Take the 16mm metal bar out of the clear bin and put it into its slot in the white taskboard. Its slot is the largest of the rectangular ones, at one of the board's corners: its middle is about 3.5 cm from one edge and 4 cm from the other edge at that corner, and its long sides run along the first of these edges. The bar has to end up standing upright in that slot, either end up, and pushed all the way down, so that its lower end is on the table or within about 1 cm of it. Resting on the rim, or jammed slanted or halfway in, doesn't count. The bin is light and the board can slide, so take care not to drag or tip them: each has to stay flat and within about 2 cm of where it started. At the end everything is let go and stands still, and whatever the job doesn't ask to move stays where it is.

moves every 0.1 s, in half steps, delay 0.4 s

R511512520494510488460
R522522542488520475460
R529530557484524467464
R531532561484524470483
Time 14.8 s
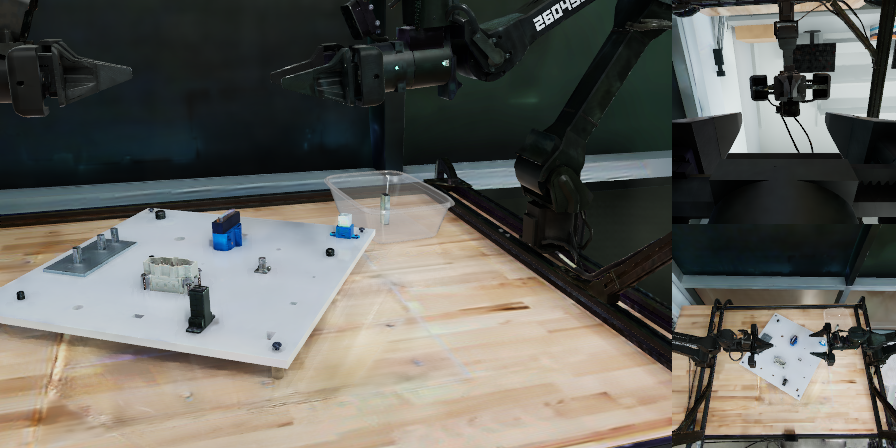C519 R484517430403508477523496403080

R521522539491514482494
R521520539491514482500
R528524551488518475500
R521520539489516480500
R521520539489516480500
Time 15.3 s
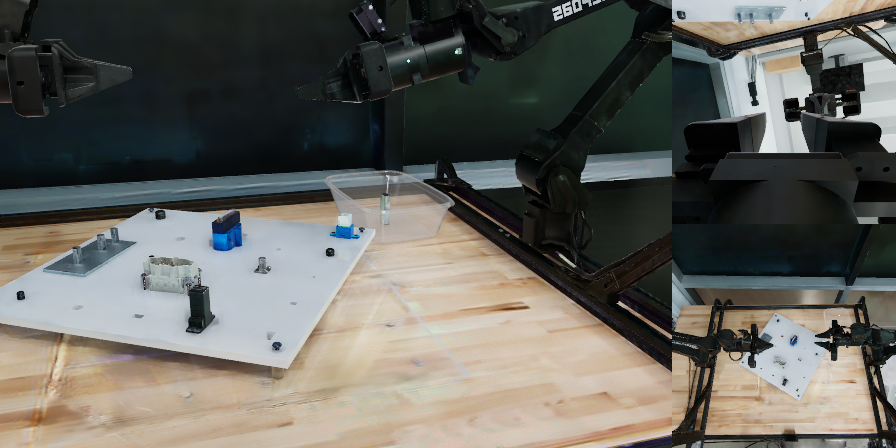C519 R490523441404527491505483402032

R527524548488518475500
R521520539491514482500
R523520538491514482500
R529524549490518476500
R521520539491516482500
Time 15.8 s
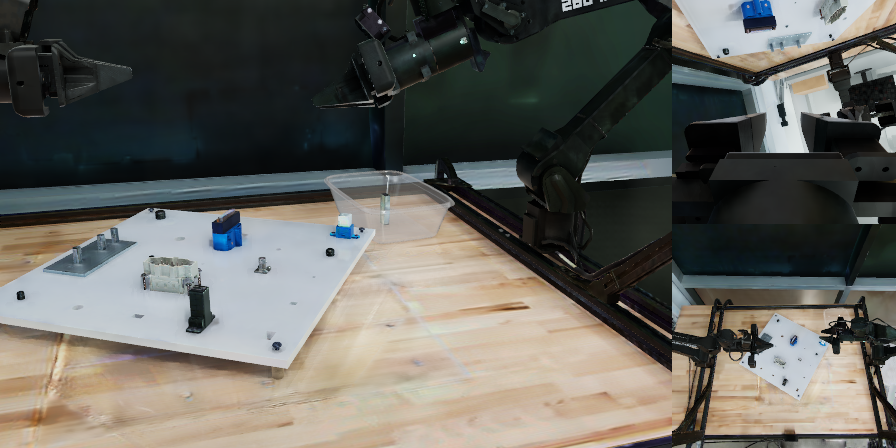C519 R495528451410543501488476404032

R520522538489516480500
R527526548487518476500
R524522539491514482500
R521522536489514480500
R526530547488520475500
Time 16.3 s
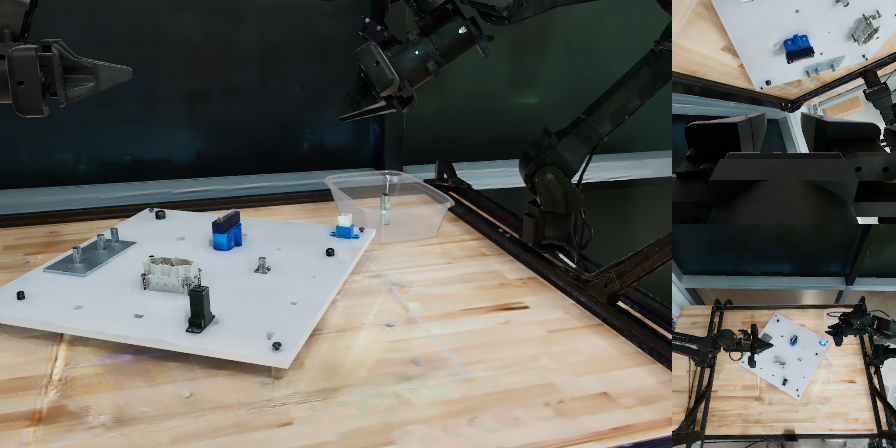C519 R501533461419559508470471409032

R523522538491516482500
R522524535491514482500
R527530548488518475500
R521524536490514479500
R522526535489514480500
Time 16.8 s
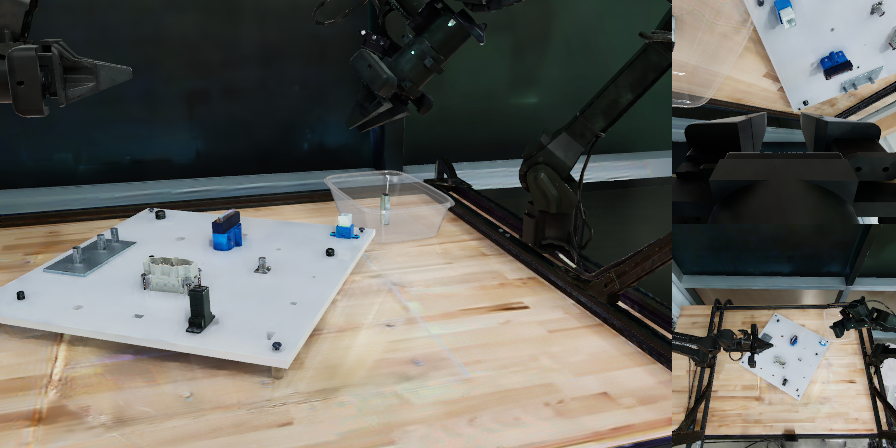C519 R508540473435575513449470419032

R525534544488518475500
R521528536491516482500
R520530531491514482500
R526542540488518475500
R520530531492514480500
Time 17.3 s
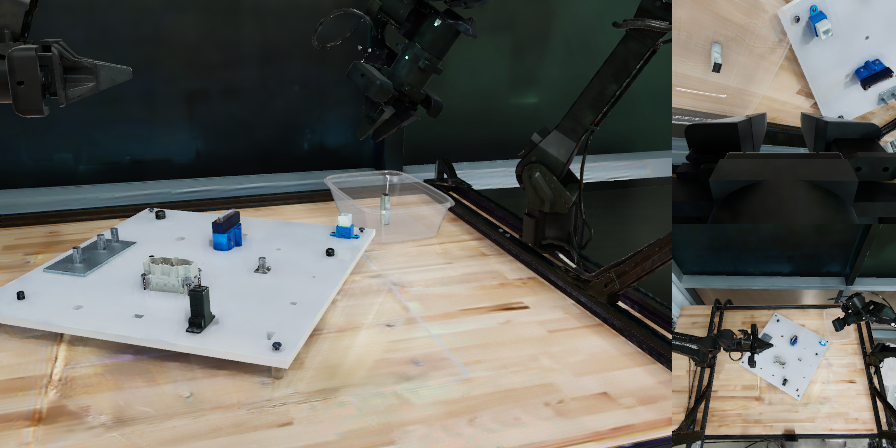C519 R513545482450586513436473428032

R515530525491514482500
R513534524489516480500
R516536523492516480500
R511530515494514481500
R508528510493514483500
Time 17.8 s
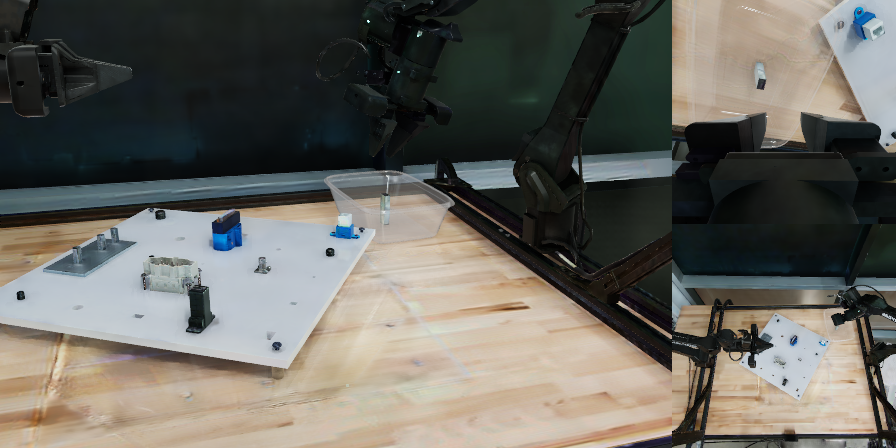C519 R518554490469594510423481439032

R507524507491512484500
R505518506494510488500
R504512505496506492500
R503510502495508489500
R502510501495508489500
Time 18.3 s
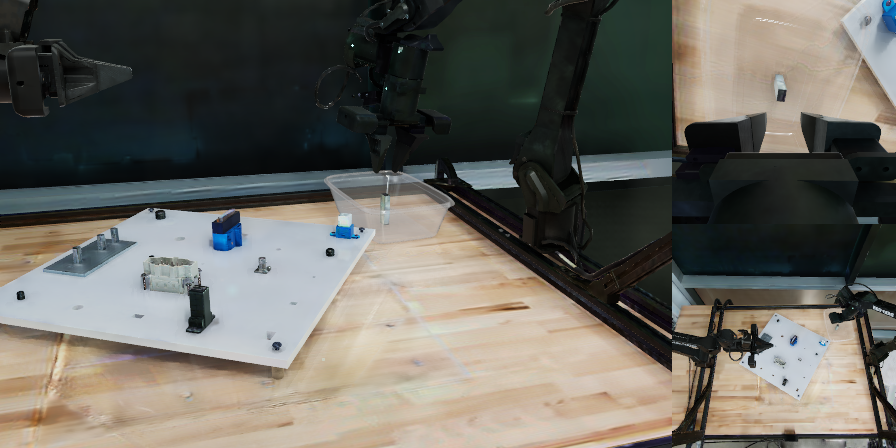C519 R521561494484599506414490451032

R502512501495510487500
R502514501495510487500
R504512501495510487500
R503508499496506492500
hold
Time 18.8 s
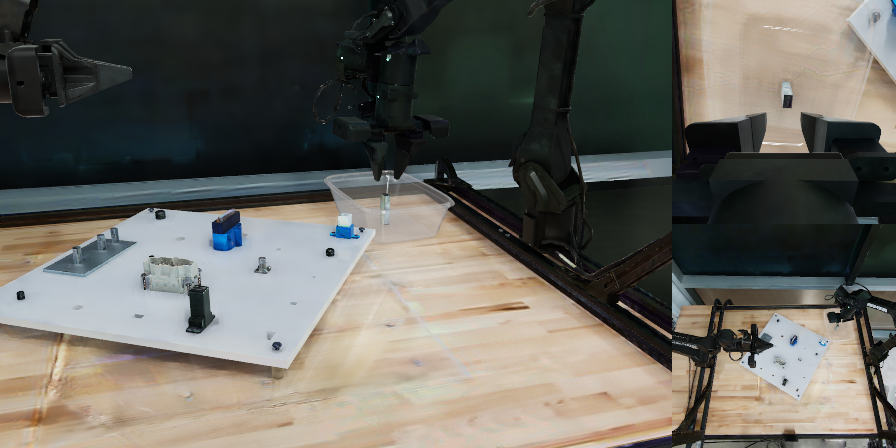C519 R522564495494600502410496457032

hold
hold
hold
R497506493
R494512488
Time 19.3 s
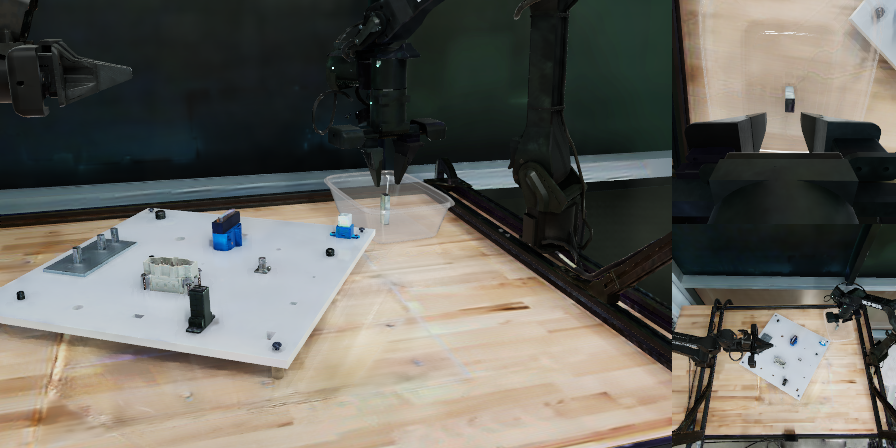C519 R522566495501600499408501462032

R495520489
R499522494
R500516500
R500512500
R500514500
R501514498
R500512500
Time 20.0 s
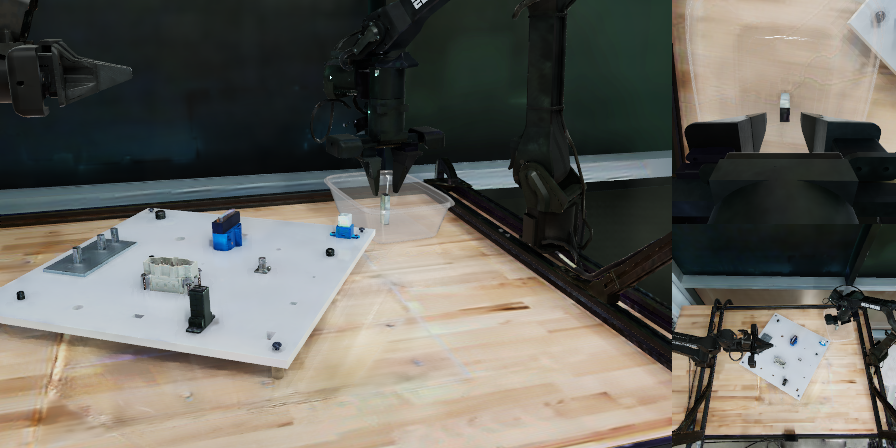C519 R521570493501600499408501461032

R501508498
R500510500
R500510500
R501508498
R500504500500500500467
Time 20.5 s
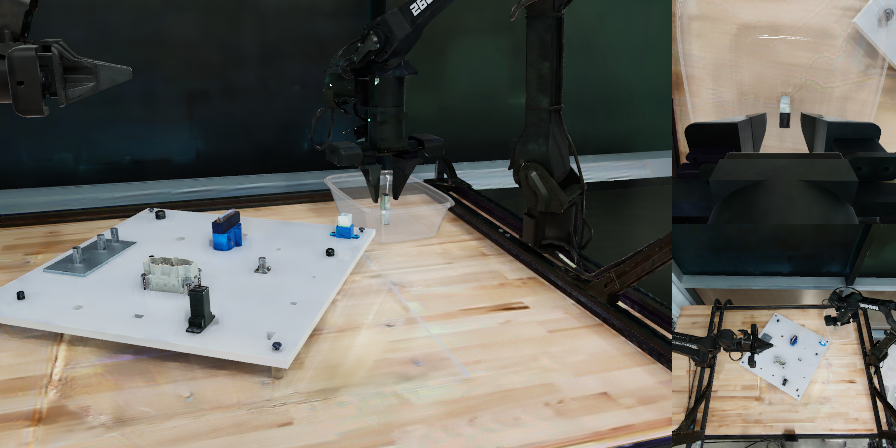C519 R521573493501600499408501462032

R500502500500500500467
R500500500500500500480
R500500500500500500490
R500500500500500500490
R500500500500500500490
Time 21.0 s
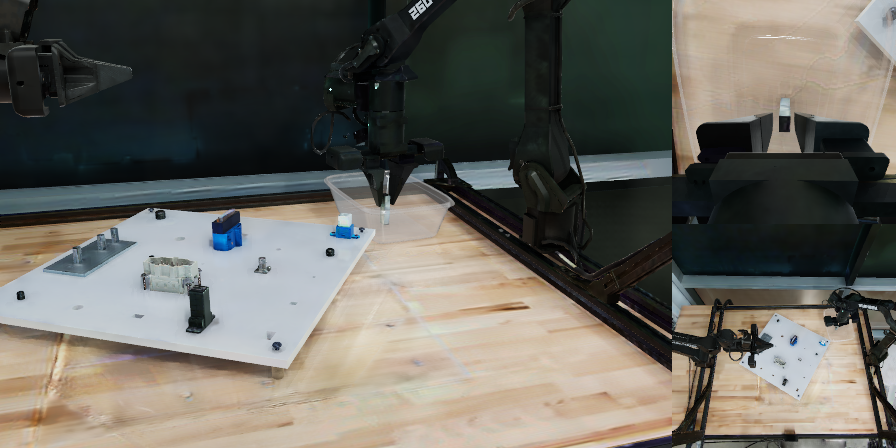C519 R521574493501600499408501462015

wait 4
R501478498
R500456500
R497430493
R493416485
R483420454499508504490
R475430427497514505490
R473454420497516505490
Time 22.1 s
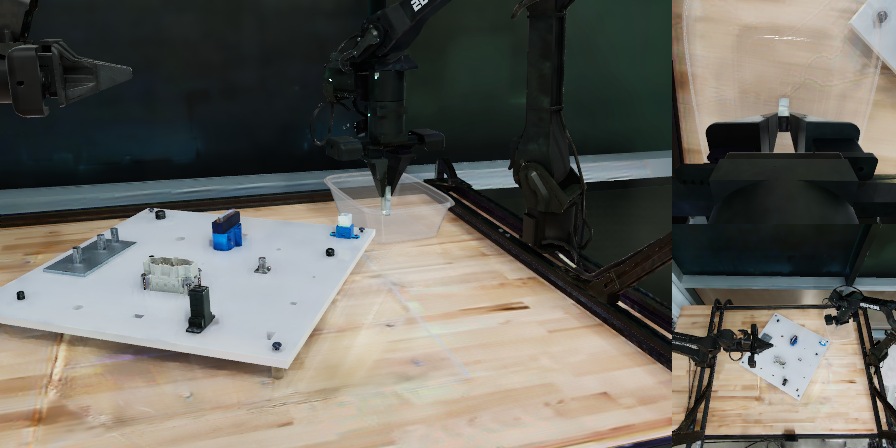C519 R521567493502600499408501461010

R475472427497514505490
R476484432497512505490
R485490458498506503490
R485492458498506503490
R480494445498510503490
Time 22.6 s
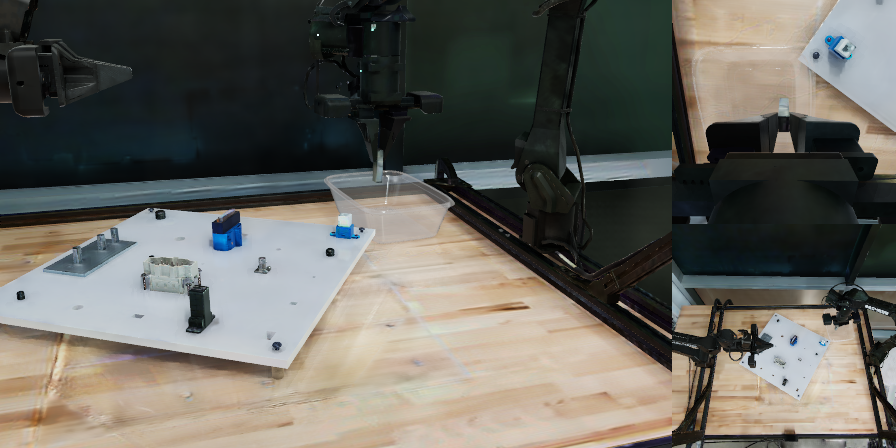C519 R516552479499600498405498469010

R474494428497512505490
R484496457498508503490
R485496458498508503490
R481498443496510502490
R474496428497512505490
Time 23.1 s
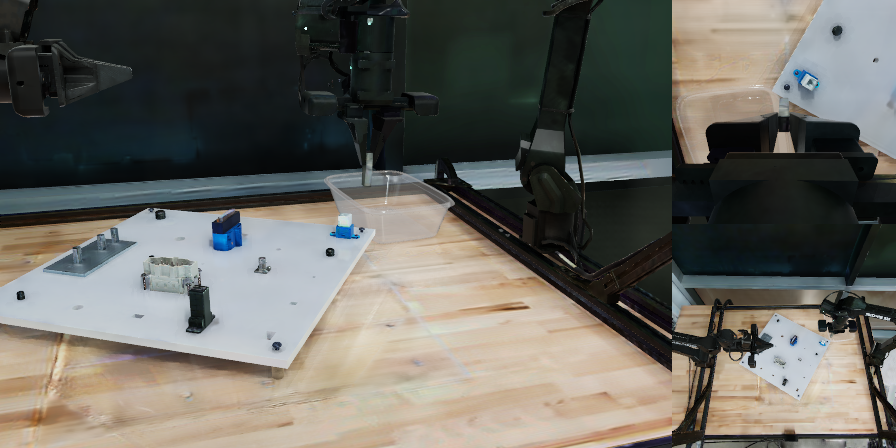C519 R511550463496600497402495479010

R484498457498506503490
R484500457498506503490
R478500444498510503490
R474502428497512505490
R485500458498508503490
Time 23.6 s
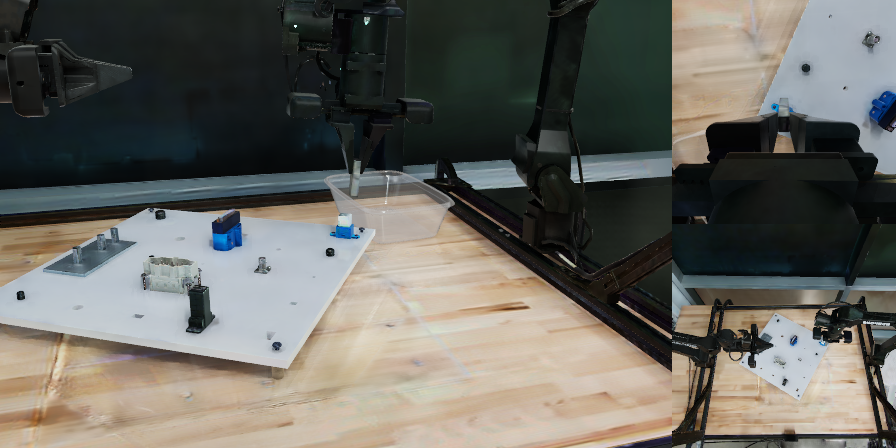C519 R507550451493600495401492485010

R485502458498508503490
R478502444498510503490
R474504428497512505490
R484502457498506503490
R484502460498506503490
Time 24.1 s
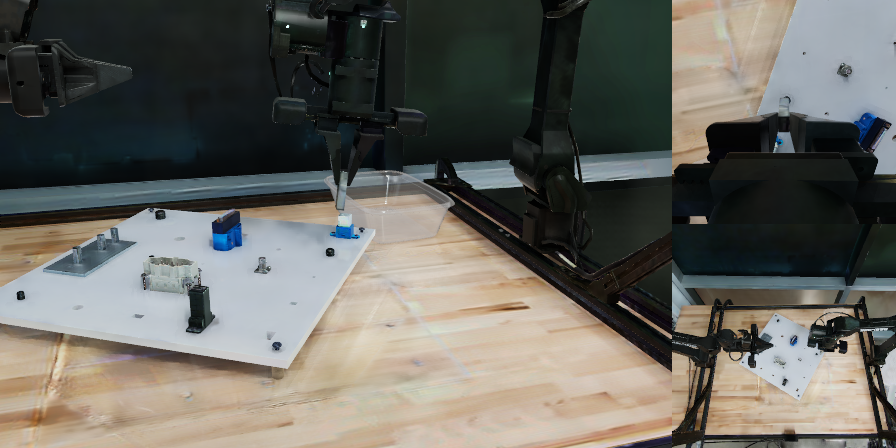C519 R502550439490599494401490492010

R478504444498510503490
R477506428498512503490
R484504457498508503490
R484506457498508503490
R480508445498510503490
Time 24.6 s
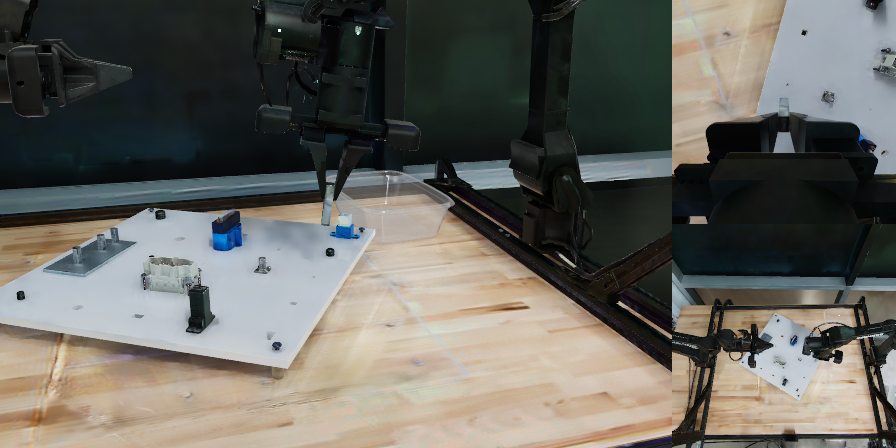C519 R498551426487599493401487499010

R474508428495512504490
R484504457496506502490
R484506457498508503490
R479510446498510503490
R477514438498510503490
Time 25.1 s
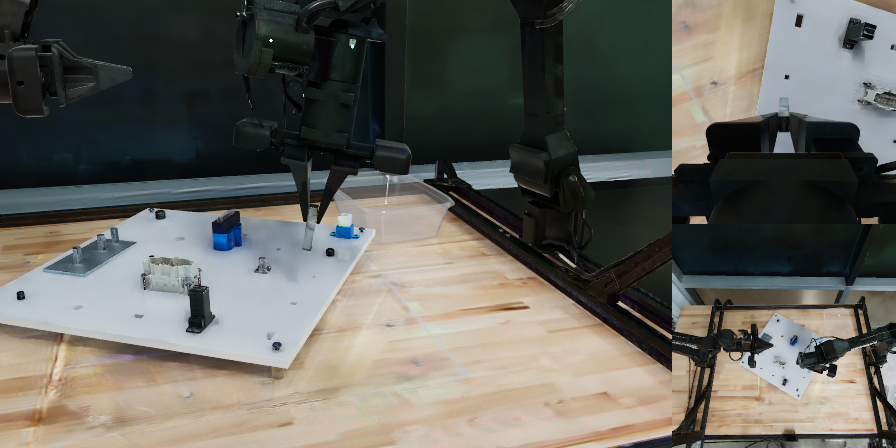C519 R493554411484598493402484508010

R485508458498506503490
R488510468498506503490
R488512472498508503490
R488512472498510503490
R490508476498508503490
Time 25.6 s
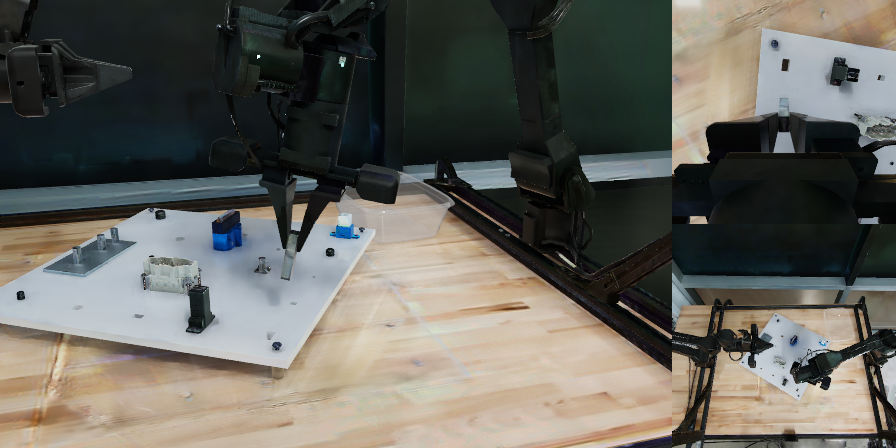C519 R488556399481598492403482516010

R491506482498506503490
R495504489
R495506494499504502490
R496508495499506502490
R496510495499506502490
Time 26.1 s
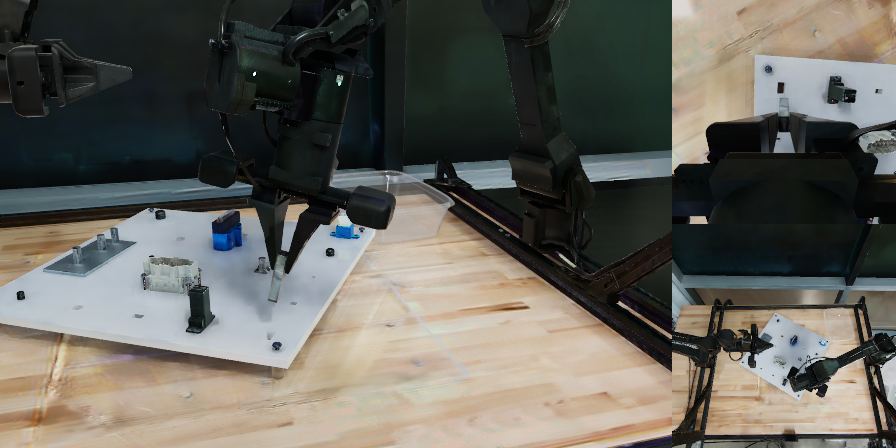C519 R486559392478597492405480523010

R499510494498506503490
R497510493498506503490
R498508496
hold
hold
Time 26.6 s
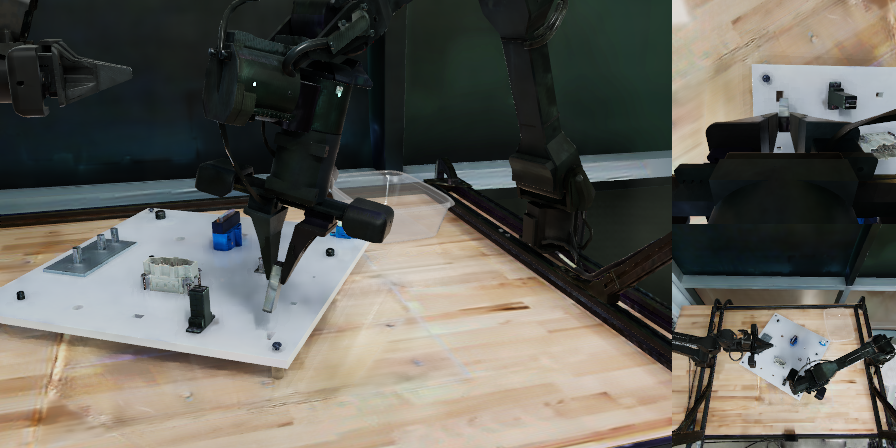C519 R485561390476597492406479526010

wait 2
R497512498498502503490
R496522495494502508490
R497526498497502505490
R498520499
R498512499
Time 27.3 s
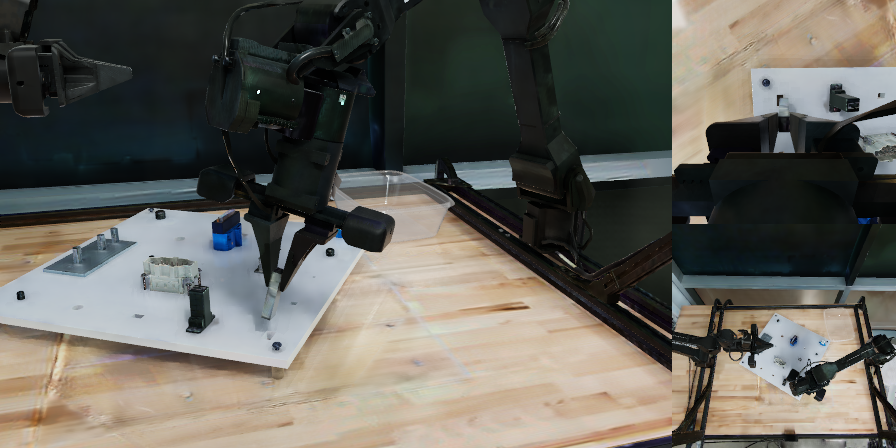C519 R485563390475596492407478528010

R500508500
hold
R502502501
R506502502
R509500504
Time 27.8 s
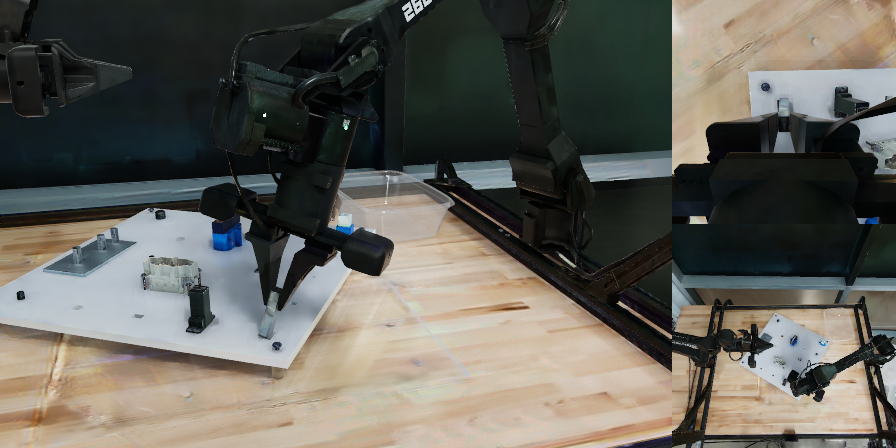C519 R484567389472596491408476530010

R510500507
R508502506
R507504505
R503502502
R496504499505500482490
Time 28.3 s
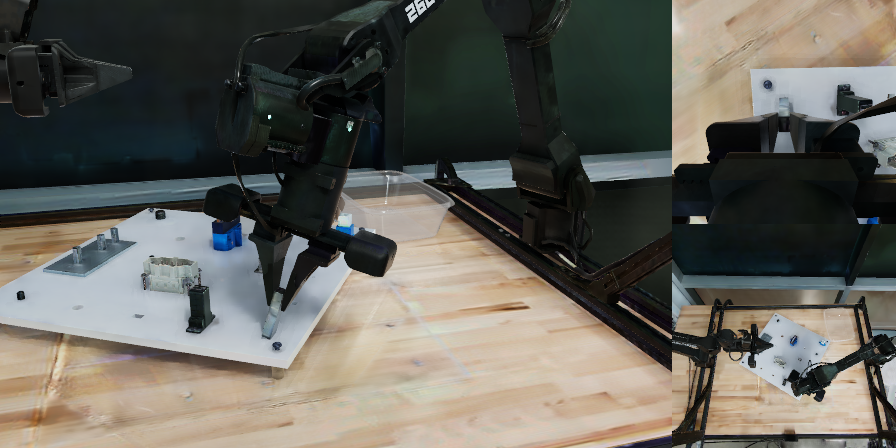C519 R485568390471595491408475530010

R490504498510500468490
R494502498507500476490
R497504498506500480490
R492504497508500481490
R492504497508500479490
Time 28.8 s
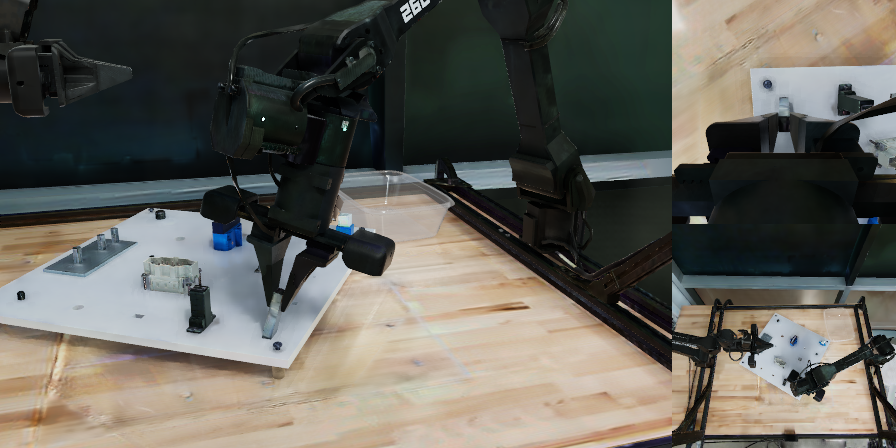C519 R485568390478597492406481530010

R493502495505500482490
R494504498502500490490
R494504498
R495502497
R497500498
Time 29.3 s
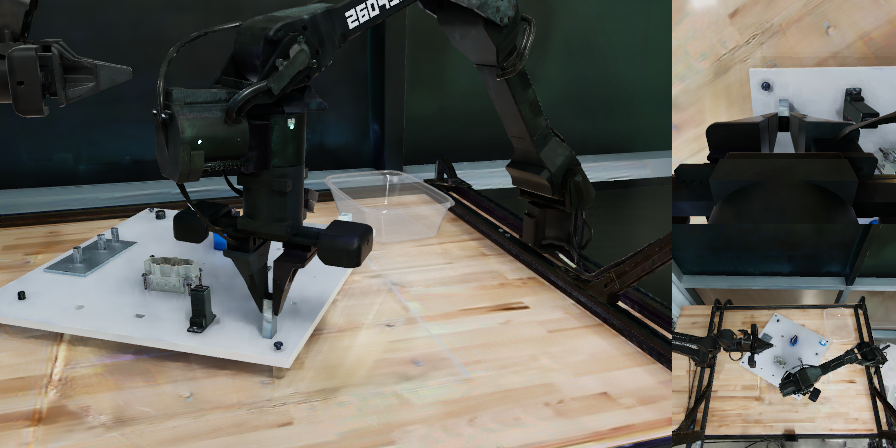C519 R483569389498600500404498529010

hold
hold
R498506499
R498514499
R498510499
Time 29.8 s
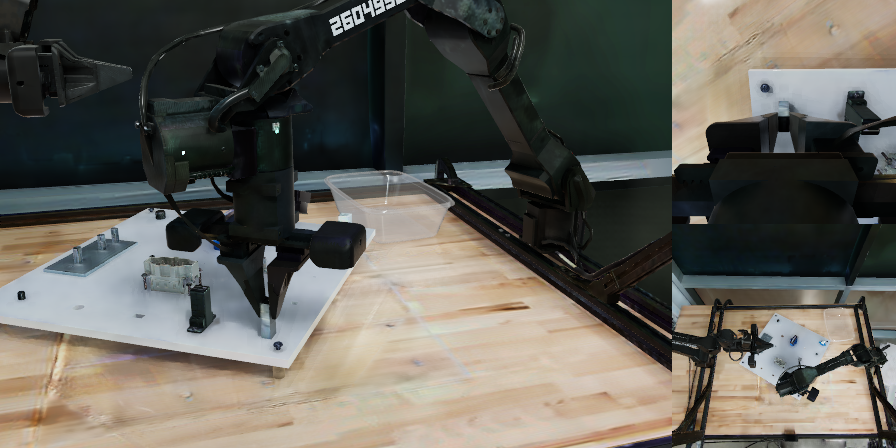C519 R483570389500600500404500529010

R498508499
R500510500
R500512500
R500510500
R500510500
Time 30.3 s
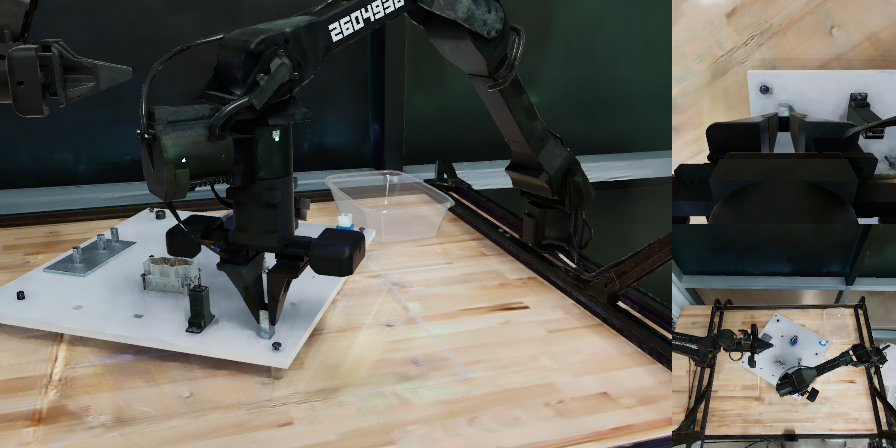C519 R483572389500600500404500529010

R500508500
R500506500
hold
hold
hold
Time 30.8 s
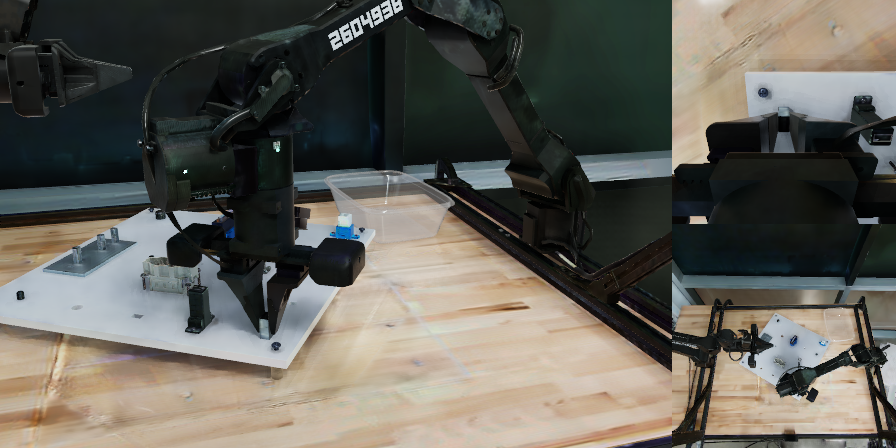C519 R483574389500600500404500529010

hold
R502502501500500500516
R500502500500500500516
R500500500500500500514
hold
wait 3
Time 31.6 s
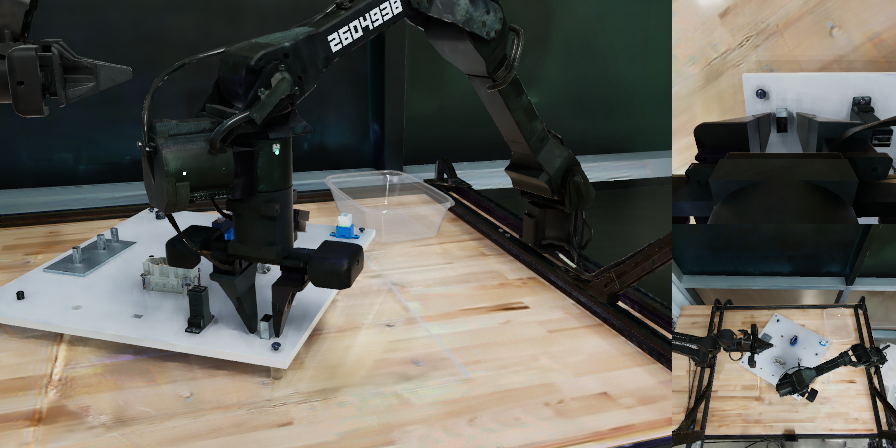C519 R482575389499600499404499529023

R500482500
R502466501
R500450500
R500444500
R498440499
R500442500
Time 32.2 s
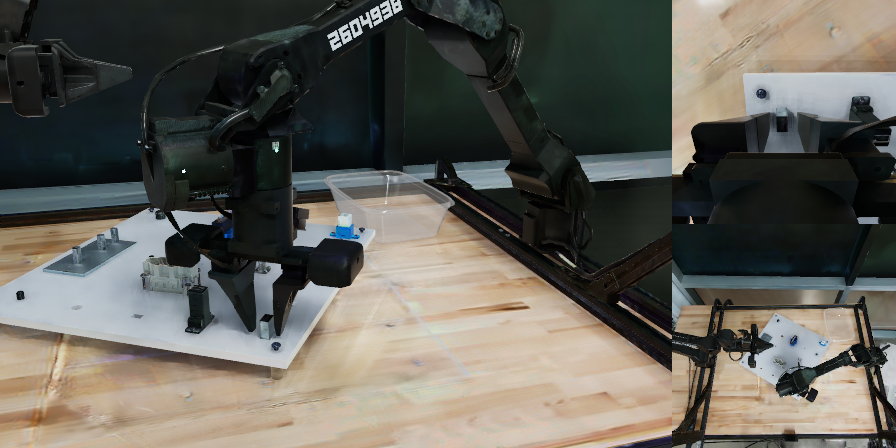C519 R482573389499600500404499529025

R498442499
R498442499
R498464499
R500488500
hold
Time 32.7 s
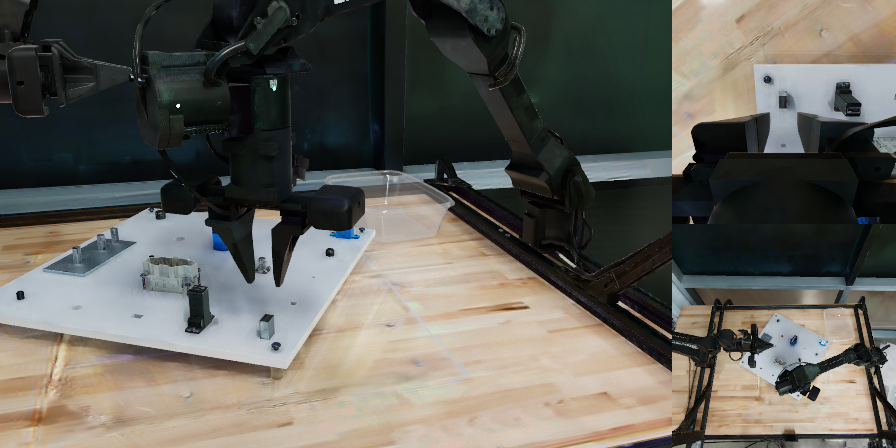C519 R482560389500600500404500529025

hold
hold
hold
hold
hold
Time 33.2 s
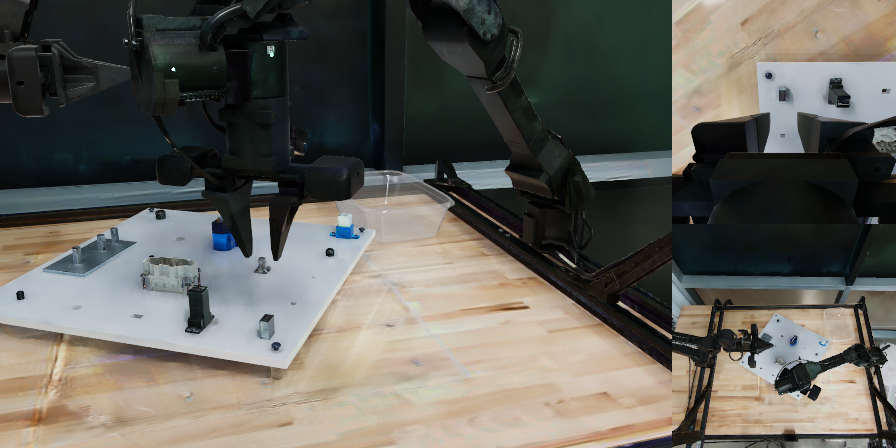C519 R482554389500600500404500529025

hold
hold
hold
hold
hold
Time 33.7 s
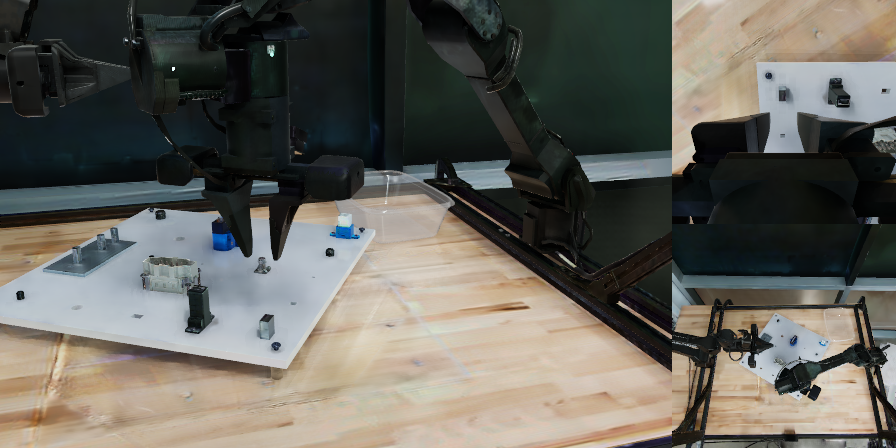C519 R482554389500600500404500529025

hold
hold
hold
hold
hold
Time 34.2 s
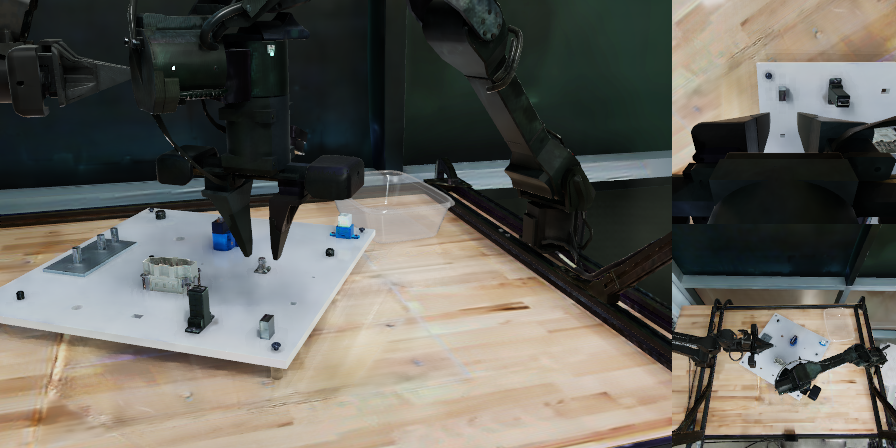C519 R482554389500600500404500529025

done
